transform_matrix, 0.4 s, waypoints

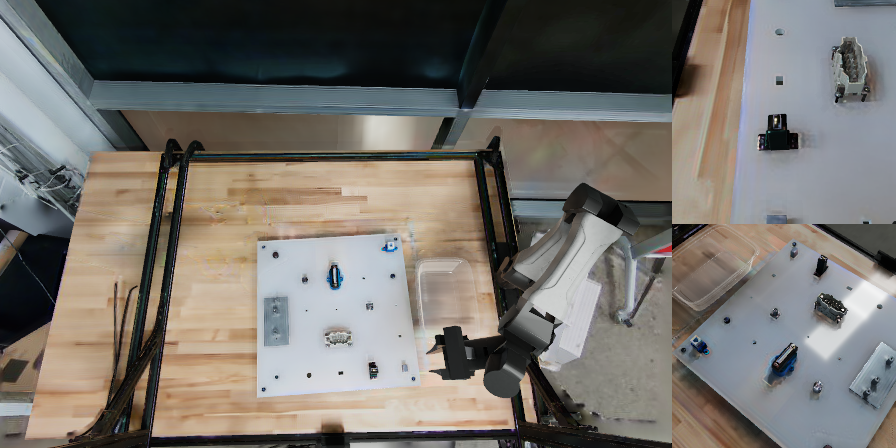R 243 215 128, 77 7 -63, 7 -100 -3, 33. Camera 471 268 1065, -2 -37 -93, -100 1 2
matrix: 0.631 0.066 0.773 0.243 0.015 -0.997 0.073 0.215 0.776 -0.034 -0.630 0.128; gripper: 0.033

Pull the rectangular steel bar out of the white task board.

matrix: 0.645 0.057 0.762 0.233 0.041 -0.998 0.041 0.218 0.763 0.005 -0.647 0.105
